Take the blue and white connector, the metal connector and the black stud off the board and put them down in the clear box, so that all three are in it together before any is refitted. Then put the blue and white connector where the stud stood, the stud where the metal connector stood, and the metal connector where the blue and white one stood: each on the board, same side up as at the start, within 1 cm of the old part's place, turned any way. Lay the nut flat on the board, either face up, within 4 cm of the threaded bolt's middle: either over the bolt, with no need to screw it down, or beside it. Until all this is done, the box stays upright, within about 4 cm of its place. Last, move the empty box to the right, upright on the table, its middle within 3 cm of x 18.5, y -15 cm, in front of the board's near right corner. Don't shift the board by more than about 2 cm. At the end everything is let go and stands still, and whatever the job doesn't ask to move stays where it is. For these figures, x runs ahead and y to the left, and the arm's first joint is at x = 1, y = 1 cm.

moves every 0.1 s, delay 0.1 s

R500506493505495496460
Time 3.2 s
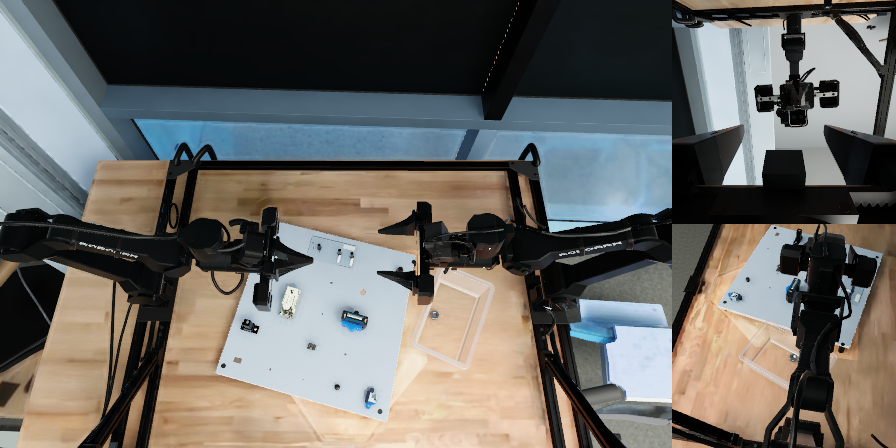C565 R514701333401513507493498400080

R501512486510490492460
R502519478513488489472
R503523475513488489491
R503523473513487489500
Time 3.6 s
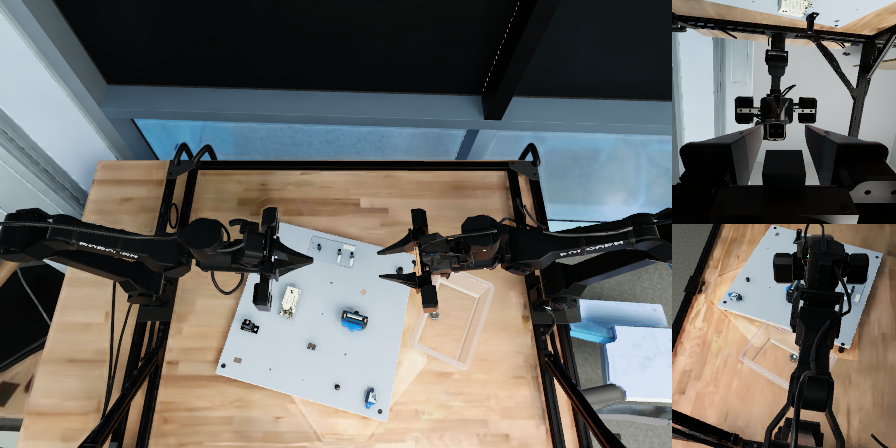C565 R515708325404526494509512401040

R502522473513487490500
R502524472512487490500
R503525472512488490500
R503524473513488489500
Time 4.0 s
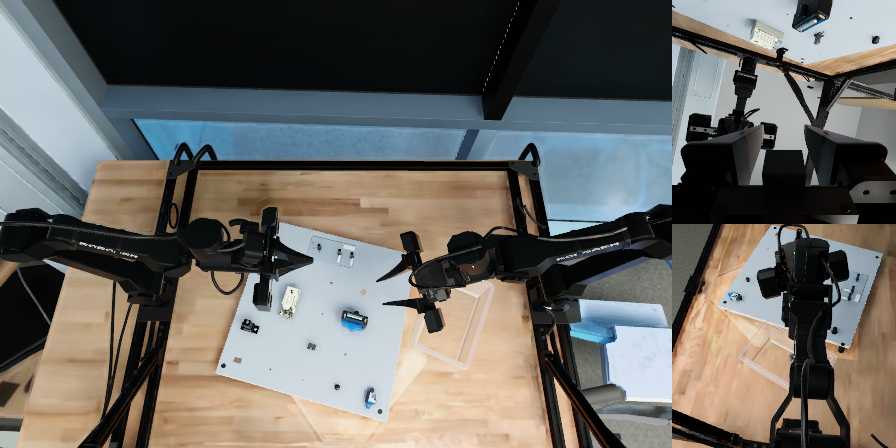C565 R516717314411541482530524408040

R503523473513488489500
R503523473513488490500
R503523472513487490500
R503523473513487489500
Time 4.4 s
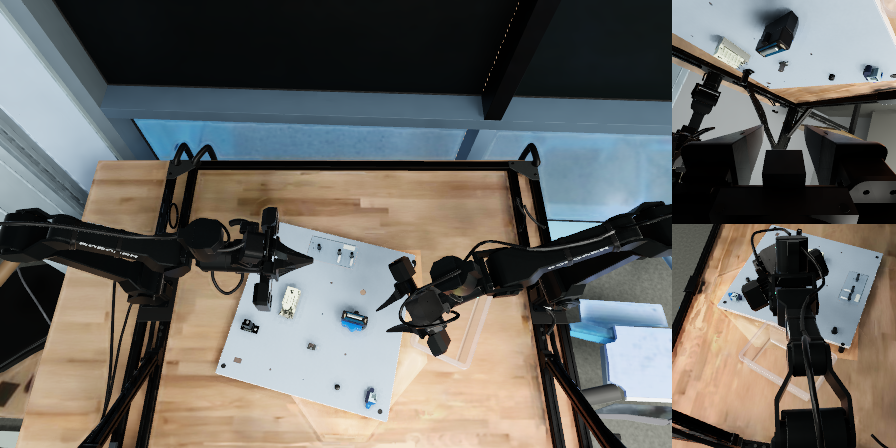C565 R517727302422558476549533420040

R503524473513487489500
R503524473512488490500
R504524473512488490500
R503523474512488490500
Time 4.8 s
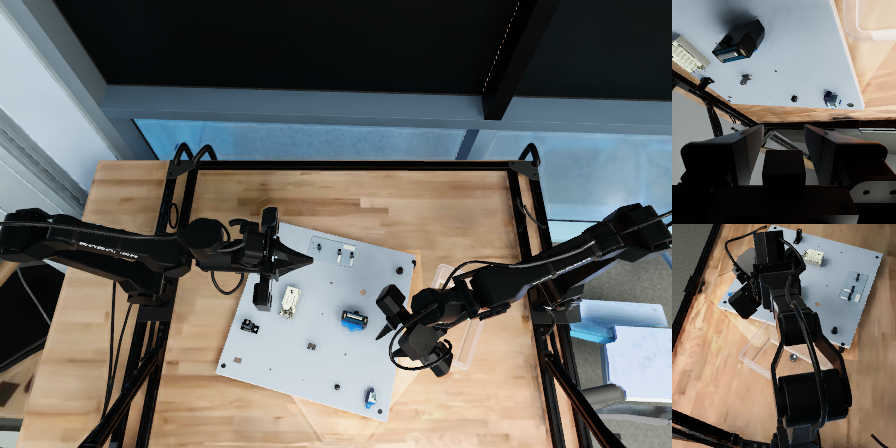C565 R518736292437573474568536436040

R504522474512487490500
R502514483508492494500
R501512487507494495500
R501513488507494494500
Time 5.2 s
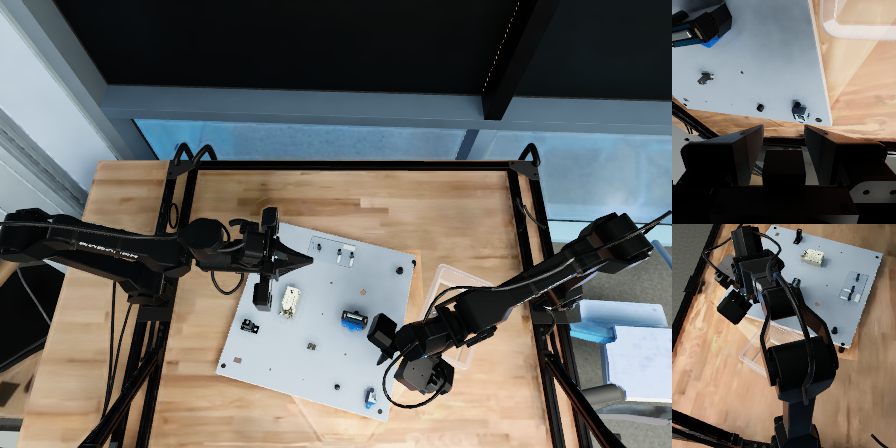C565 R519743284448582476579535449040

R502512486507493494500
R502510489505494495500
R501507491505495496500
R502507493505496496500
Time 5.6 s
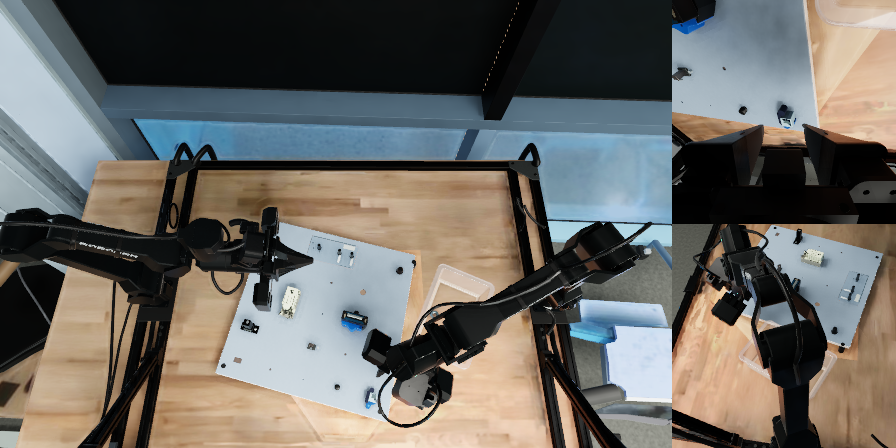C565 R520747279457588478585532459040

R500505495504496497500
R501505496503496498500
R500504496503497498500
R501504496503497497500
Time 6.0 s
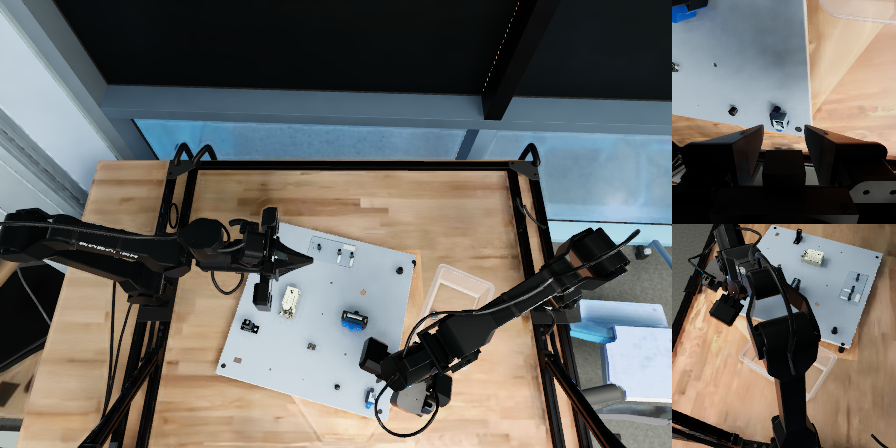C565 R520749277461590480589530465040

R501505496504497497500
R500503497502497498500
hold
hold
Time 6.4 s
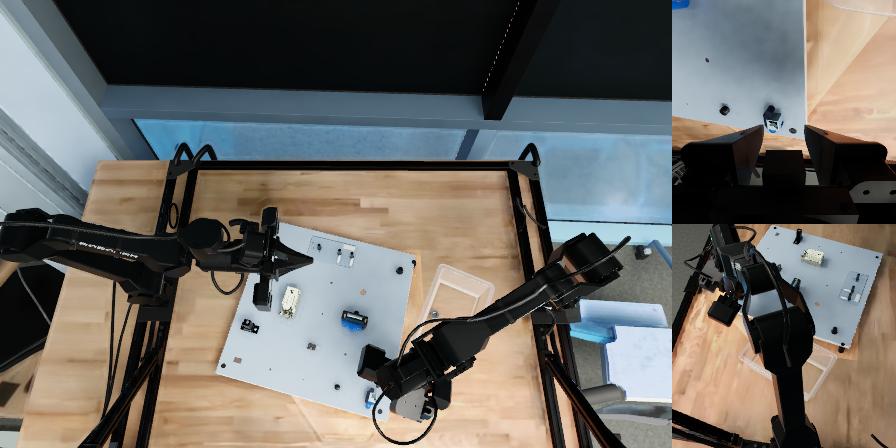C565 R521750276465592482591528469040

hold
hold
R497501498504501494500
R493501496508501488500
R490500495509501485500
